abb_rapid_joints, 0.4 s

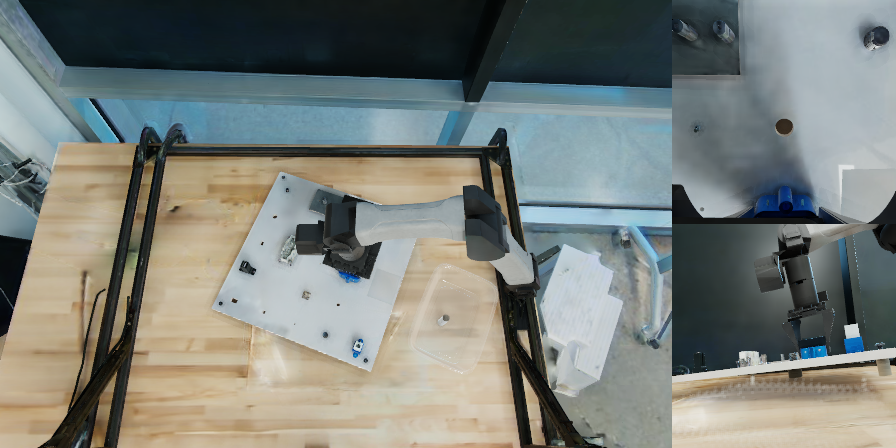R joints -4 125 108 -83 12 108, 395 -18 66, -18 -19 -96, -93 36 10, 54. Camera 449 296 1067, -2 -40 -92, -100 0 2
MoveAbsJ [-3.5,125.4,108.2,-82.5,11.9,108.2], vmax, fine, tool0;
g_MoveTo 54.1;

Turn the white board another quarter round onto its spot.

MoveAbsJ [-3.3,127.8,112.3,-80.8,13.4,97.1], vmax, fine, tool0;
g_MoveTo 13.3;
